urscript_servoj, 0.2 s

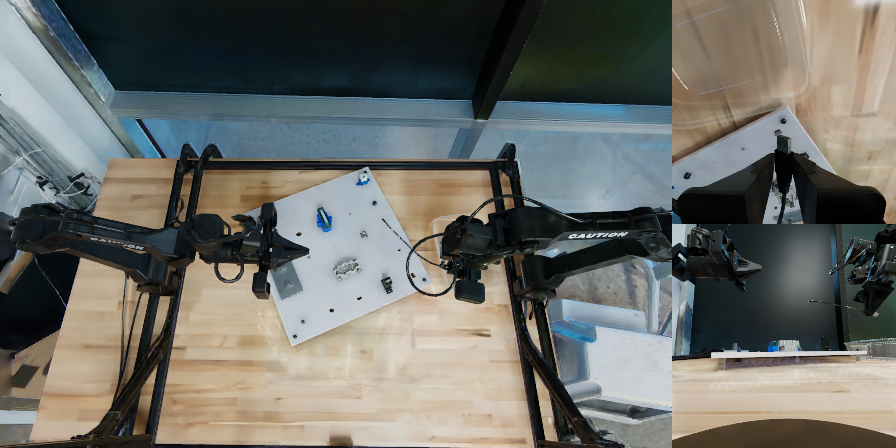R joints -2 59 50 -61 2 6, 215 -15 143, 31 -4 -95, 14 99 0, 16. Camera 470 290 1038, 1 -42 -91, -100 0 -1
servoj([-0.0362, 1.0349, 0.8676, -1.0709, 0.0370, 0.0986])
rq_move(205)

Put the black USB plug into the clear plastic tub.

servoj([-0.1526, 0.8676, 0.6961, -1.0710, 0.0664, 0.2030])
rq_move(255)
